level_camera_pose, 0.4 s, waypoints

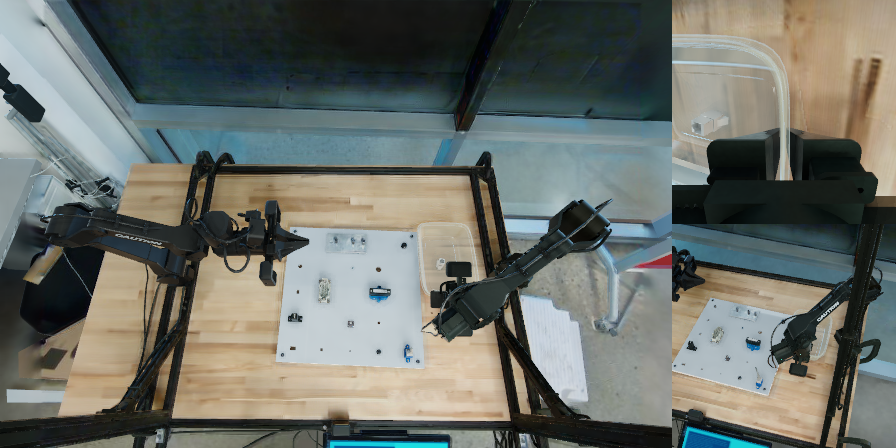R 317 986 248, -1 93 36, -1 36 -93, 4. Camera 1026, 0 91 43, 100 0 0
R579747312499593536499536407004

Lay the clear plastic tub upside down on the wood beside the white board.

R579731309499596529499529404000
